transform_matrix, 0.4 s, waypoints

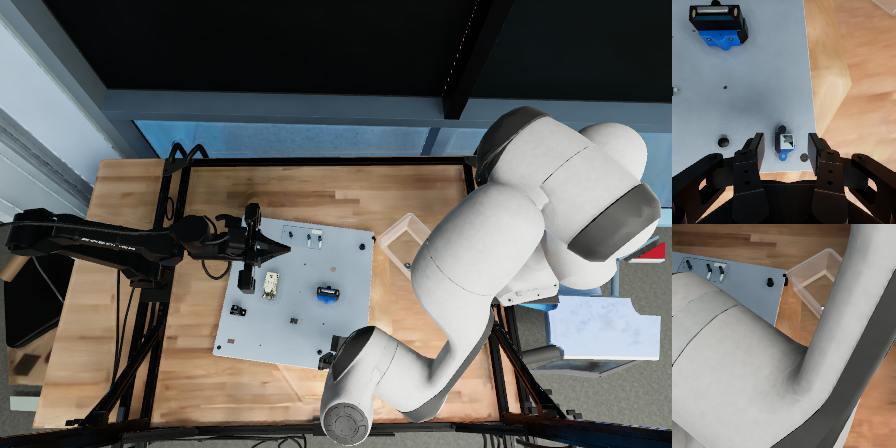R 406 225 99, -7 -36 -93, -98 17 1, 40. Camera 451 300 1072, -1 -39 -92, -100 0 1
matrix: -0.159 -0.985 -0.070 0.406 -0.916 0.173 -0.362 0.225 0.369 0.007 -0.930 0.099; gripper: 0.040

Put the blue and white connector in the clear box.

matrix: -0.162 -0.984 -0.072 0.408 -0.912 0.177 -0.371 0.229 0.378 0.005 -0.926 0.054
